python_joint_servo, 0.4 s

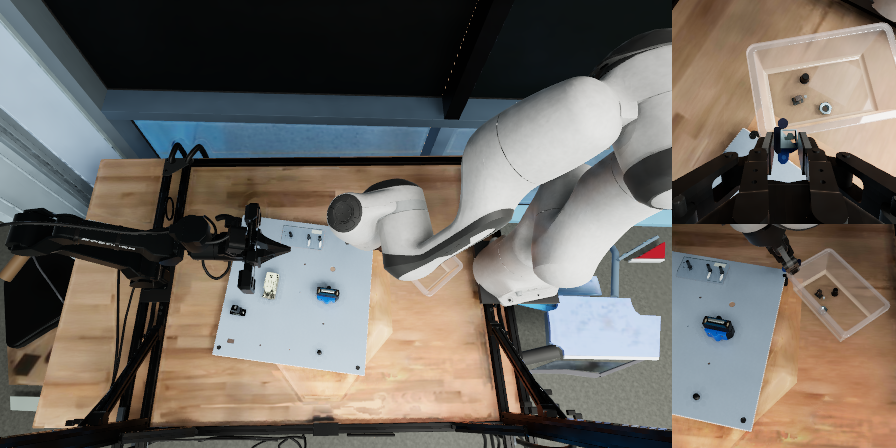R joints -17 -4 15 -154 -13 130 114, 322 -49 133, -33 -18 -93, -49 87 0, 22. Camera 451 300 1072, -1 -39 -92, -100 0 1
arm.servo_j([-0.301, -0.076, 0.264, -2.690, -0.235, 2.274, 1.984])
arm.gripper.move(0.022)

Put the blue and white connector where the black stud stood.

arm.servo_j([-0.316, 0.115, 0.241, -2.537, -0.321, 2.294, 2.023])
arm.gripper.move(0.000)
